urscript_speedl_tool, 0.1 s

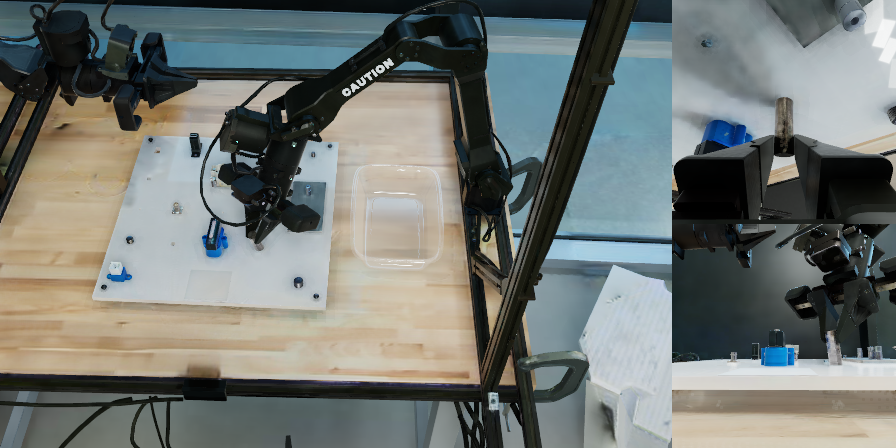R -136 947 776, -35 85 -39, 74 -1 -67, 16. Camera 1015, 0 76 64, 100 0 0

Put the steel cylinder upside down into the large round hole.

speedl(in_tool([0.010, 0.002, -0.017, -0.02, -0.54, 0.04]), a=5)
rq_move(255)
